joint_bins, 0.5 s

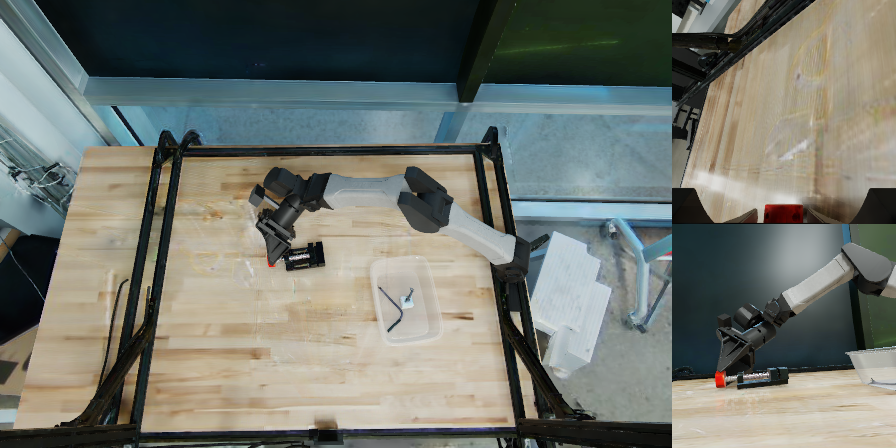R joints -17 152 125 -22 -49 15, 597 -40 28, 64 60 -49, 9 -69 -72, 42. Camera 445 322 1072, -1 -40 -92, -100 1 0

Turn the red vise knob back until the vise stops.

129 130 130 129 128 130 62
